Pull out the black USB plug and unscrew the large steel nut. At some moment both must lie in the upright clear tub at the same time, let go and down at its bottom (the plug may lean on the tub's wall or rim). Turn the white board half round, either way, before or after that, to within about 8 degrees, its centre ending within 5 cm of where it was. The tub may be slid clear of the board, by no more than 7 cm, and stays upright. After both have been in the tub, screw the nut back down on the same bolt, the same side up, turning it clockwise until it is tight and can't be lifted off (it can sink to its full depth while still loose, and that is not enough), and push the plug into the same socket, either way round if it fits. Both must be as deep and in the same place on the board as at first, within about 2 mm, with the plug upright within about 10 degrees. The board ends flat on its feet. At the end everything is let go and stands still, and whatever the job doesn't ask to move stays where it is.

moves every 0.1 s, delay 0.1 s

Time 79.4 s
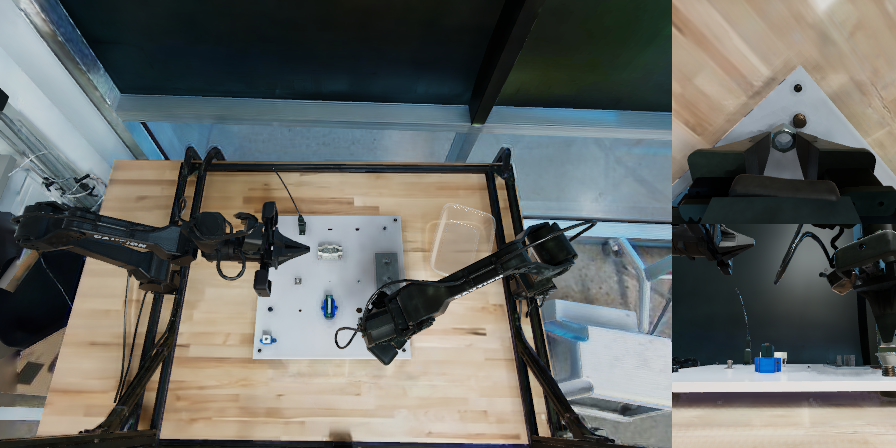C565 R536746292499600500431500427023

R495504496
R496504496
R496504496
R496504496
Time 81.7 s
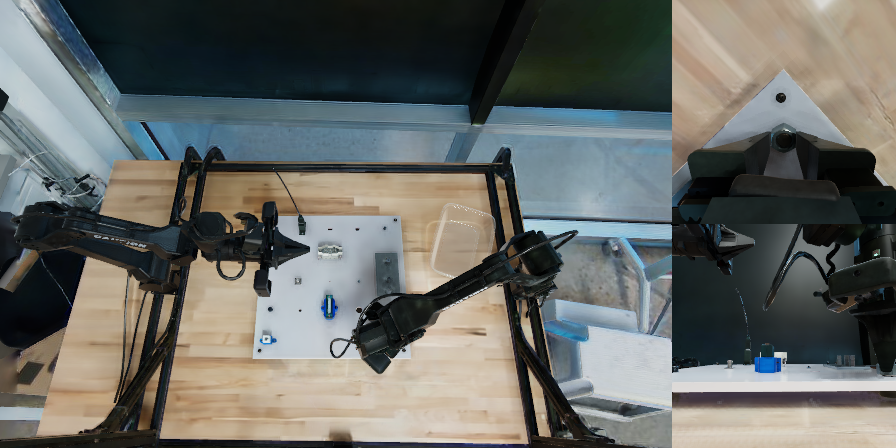C565 R533754288499600500431500427023

R501503501
R501502500
R501502500
R500503501
R500503501
R500502500
R500502500
R500502500
R500502500
R500502500
R500502501
R500502500
R500502500500516500490
R500502500499534499490
R501502501499543499490
R500501501499543500490
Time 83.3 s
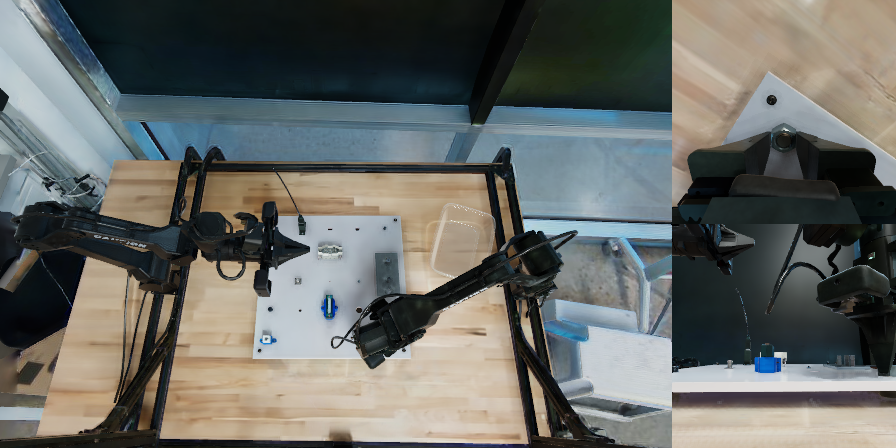C565 R533755288499600500413499451023

R501502500499543499490
R500502500499543499490
R501501500499543499490
R501502500498543499490
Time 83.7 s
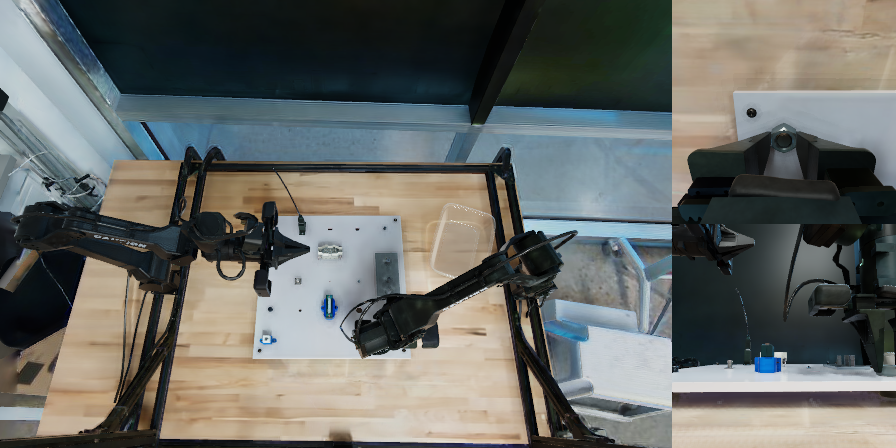C565 R532755288499600501400499508023

R501502501498543500490
R501502501499543499490
R502502500500525499490
R502502500500508499476
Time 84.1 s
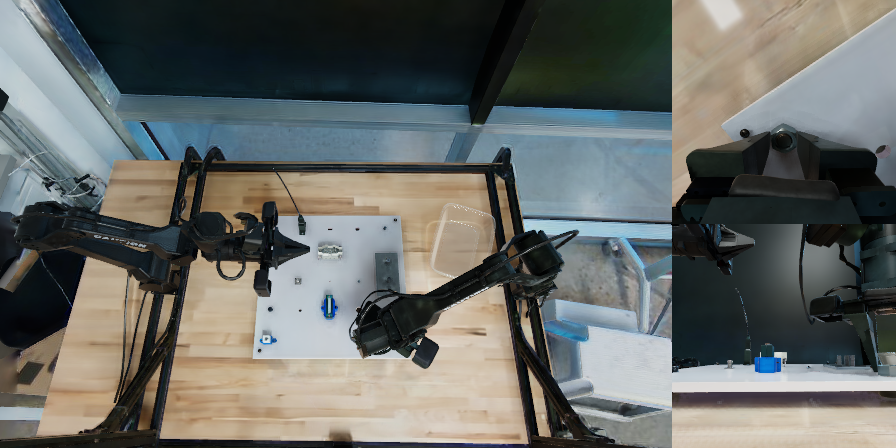C565 R532755288498600500420498560025

R502502500500500499475
R502501501500500499475
R502501500
R501502501
R501502501
hold
R502501500
R502501500
R501501501
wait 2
R501501500500500500517
R501501500500500500517
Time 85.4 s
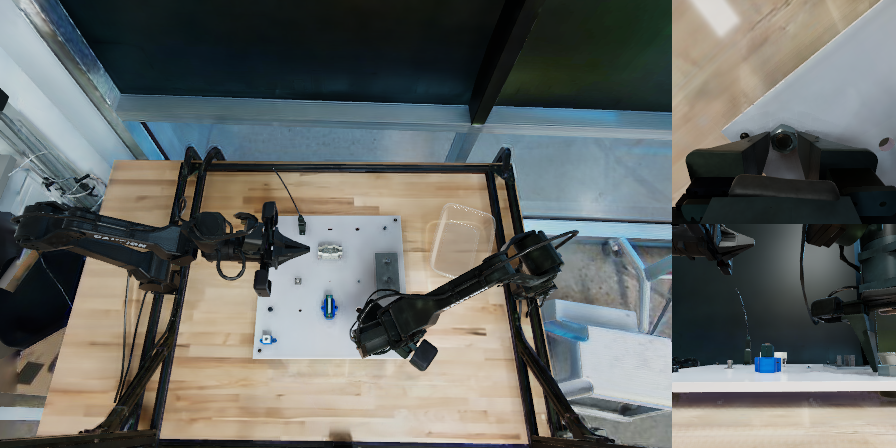C565 R532755288498600500423499563025

R501502500500500499515
hold
hold
hold
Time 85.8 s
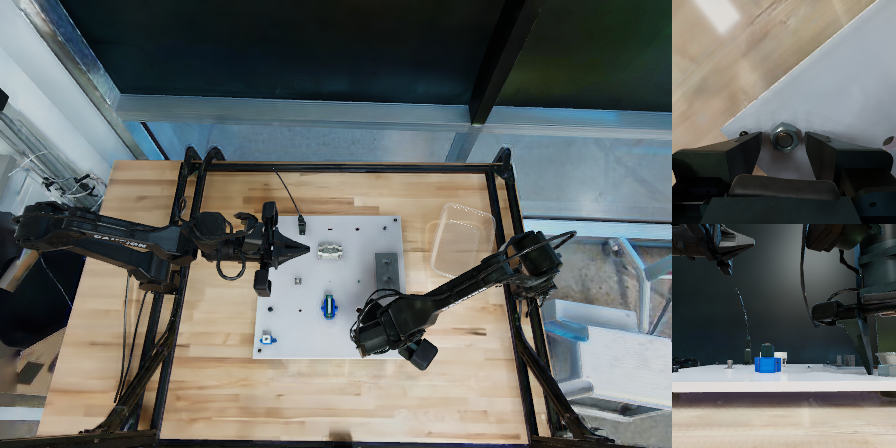C565 R533756289500600501423500563041

hold
R501478501
R503459502
R511453511
R519461520
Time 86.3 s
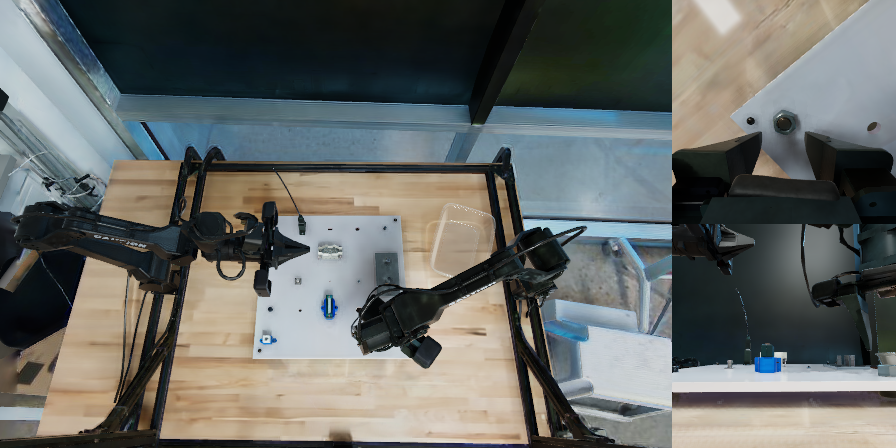C565 R534746289500600501423499563041

R526466526
R528467528
R518481518
R506494506
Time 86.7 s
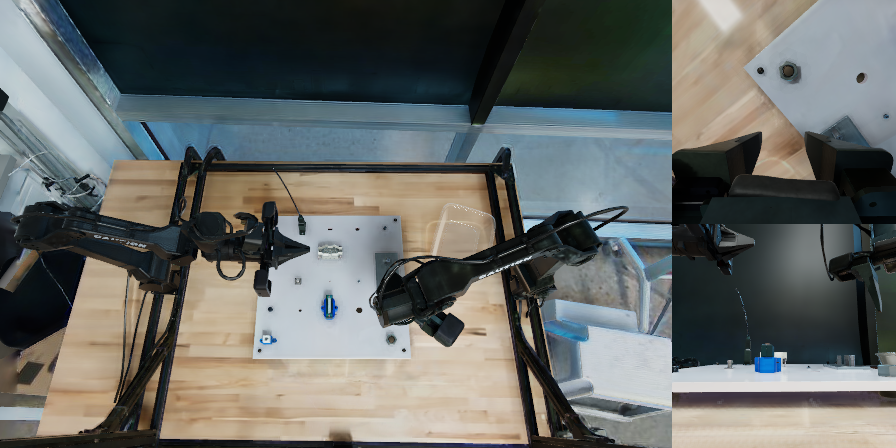C565 R543732299500600500423500563041

hold
hold
hold
hold
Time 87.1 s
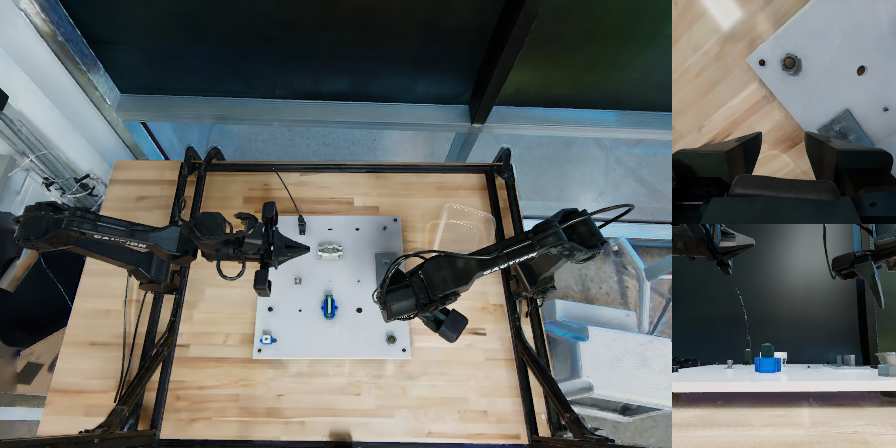C565 R544731299500600500422500563041

hold
hold
hold
hold
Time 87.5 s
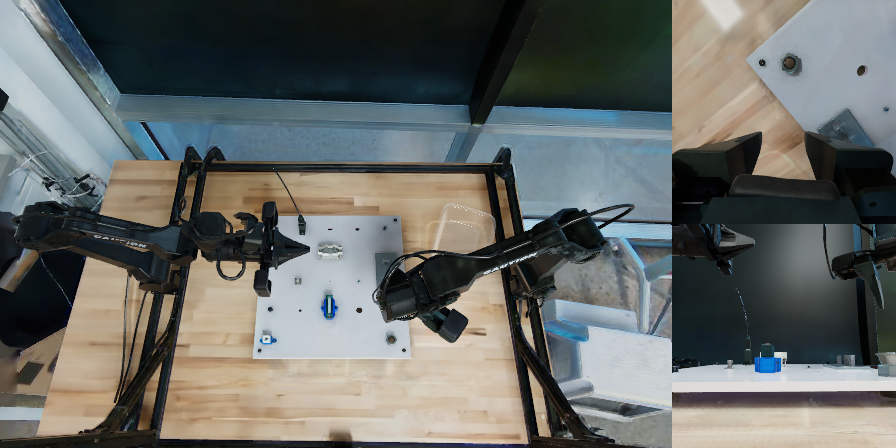C565 R544731299500600500422500563041

hold
hold
hold
hold
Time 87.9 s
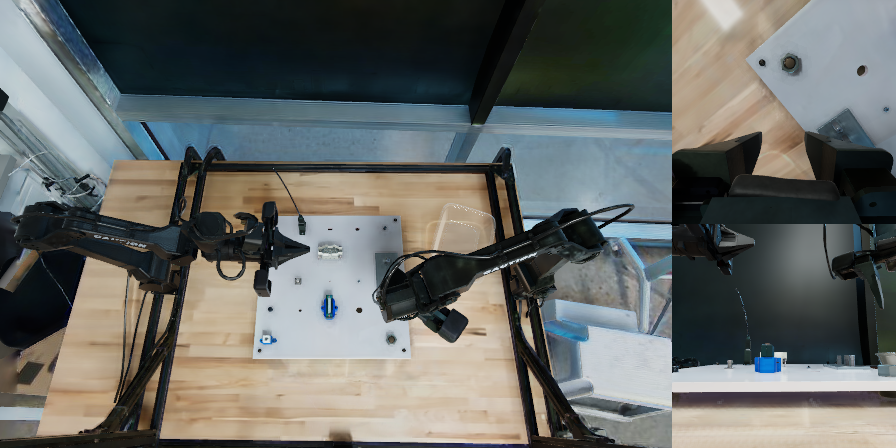C565 R544731299500600500422500563041

hold
hold
hold
hold
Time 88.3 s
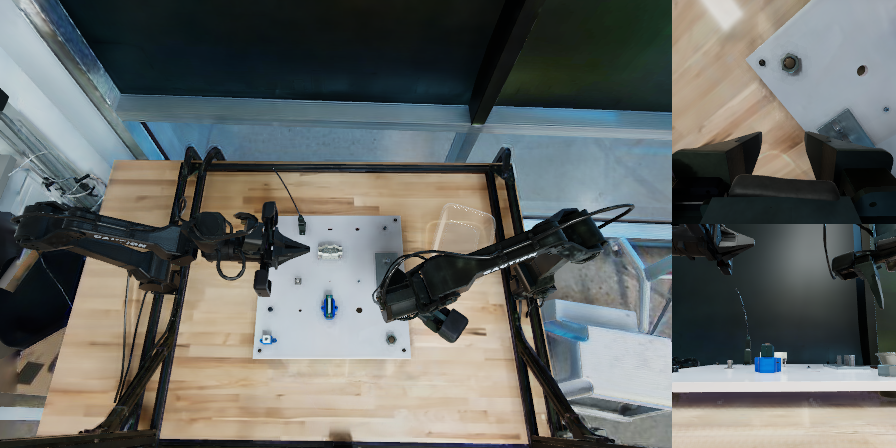C565 R544731299500600500422500563041

done
